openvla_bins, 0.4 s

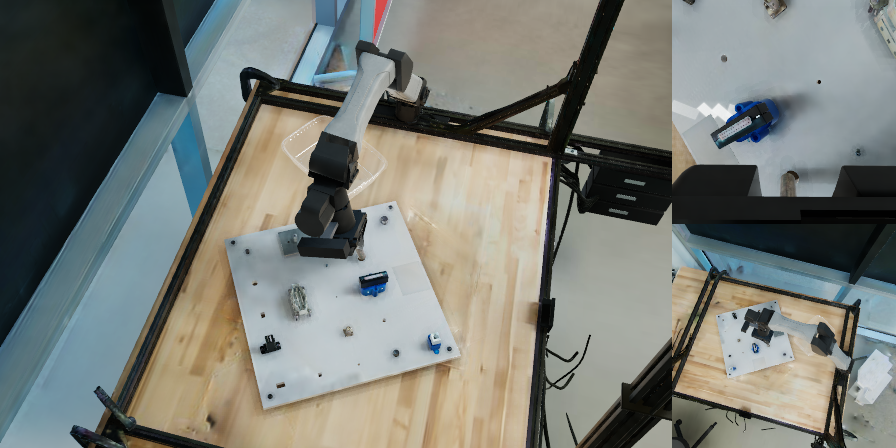R 44 39 1397, 23 75 62, -92 -4 39, 13. Camera 1237, 0 -58 -81

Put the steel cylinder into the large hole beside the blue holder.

128 129 130 128 128 128 0
